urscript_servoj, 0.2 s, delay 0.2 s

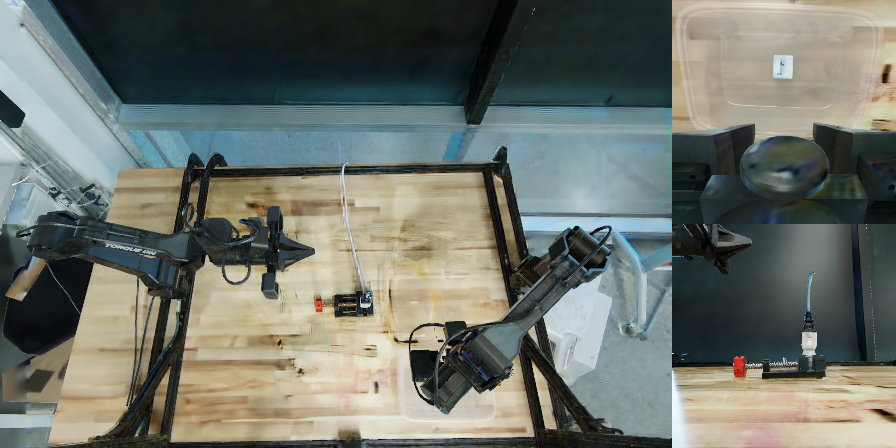R joints 42 103 86 -73 0 130, 248 222 136, 0 1 -100, 100 2 0, 49. Camera 479 300 1034, 1 -43 -90, -100 1 -1
servoj([0.7254, 1.7992, 1.5025, -1.2725, 0.0008, 2.2731])
rq_move(98)

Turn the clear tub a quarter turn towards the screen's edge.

servoj([0.7165, 1.7885, 1.5091, -1.2899, 0.0007, 2.2606])
rq_move(97)
